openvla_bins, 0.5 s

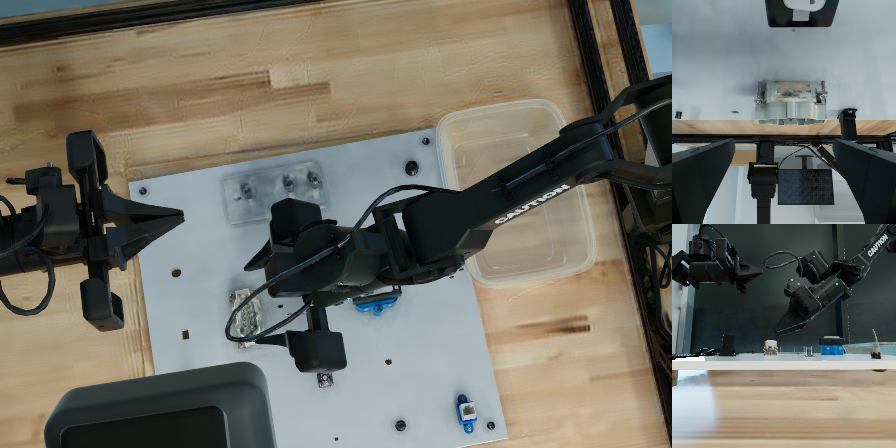R -84 88 1208, -77 30 56, 17 94 -28, 80. Camera 1271, 0 -29 -96

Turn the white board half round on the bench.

126 131 133 129 132 126 255
